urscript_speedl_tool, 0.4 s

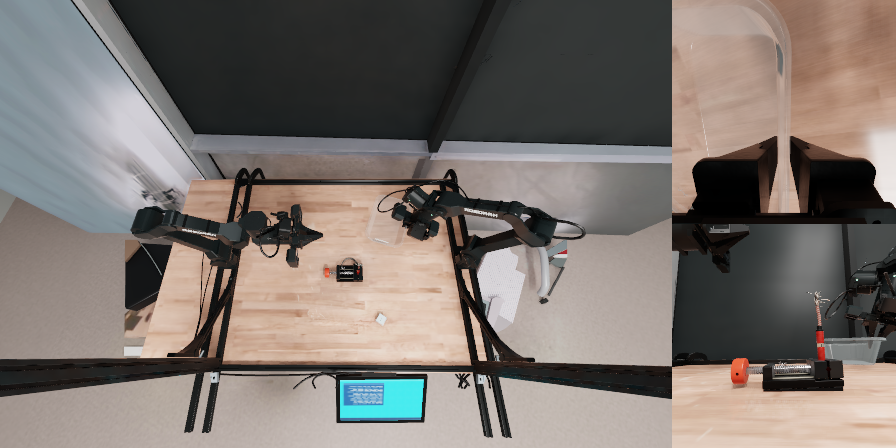R 266 978 464, -32 94 11, 89 34 -30, 7. Camera 1043, -1 90 43, 100 1 0

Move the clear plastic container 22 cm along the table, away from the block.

speedl(in_tool([0.026, -0.005, 0.019, 0.00, 0.00, -0.01]), a=5)
rq_move(255)
